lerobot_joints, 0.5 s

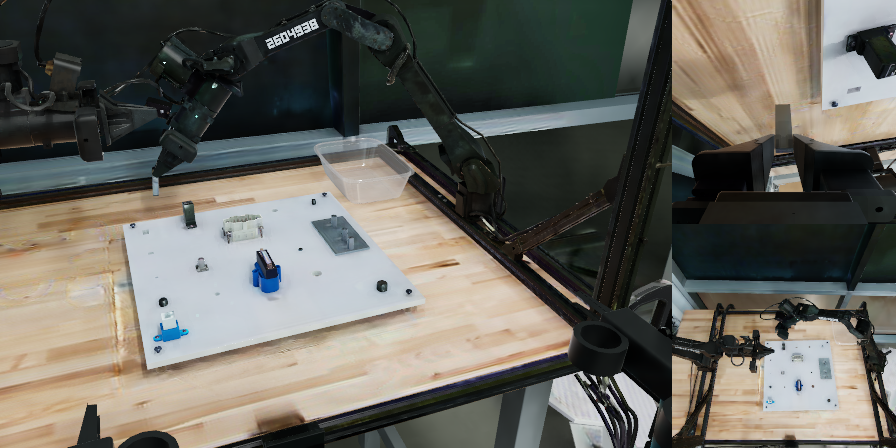R joints -25 126 103 -30 -14 -9, 533 -199 102, 63 -2 -78, 16 98 10, 16. Camera 573 850 522, -30 -83 -47, -94 34 0
{"j1.pos": -24.6, "j2.pos": 126.4, "j3.pos": 103.5, "j4.pos": -29.7, "j5.pos": -14.1, "j6.pos": -8.8, "grip.pos": 20}

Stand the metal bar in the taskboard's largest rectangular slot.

{"j1.pos": -17.8, "j2.pos": 123.4, "j3.pos": 91.6, "j4.pos": -14.0, "j5.pos": -20.9, "j6.pos": -5.4, "grip.pos": 0}
